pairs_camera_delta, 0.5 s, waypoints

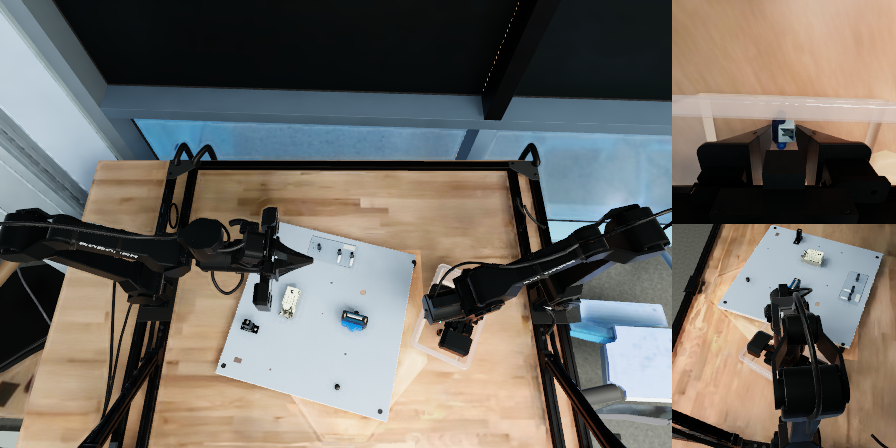R 279 218 1033, 1 43 90, -39 83 -39, 23. Camera 1046, -1 -43 -90

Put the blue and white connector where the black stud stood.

position x=+0 y=-5 z=-11 rotation rx=+0.1 ry=+0.1 rz=+0.0 grip=-13
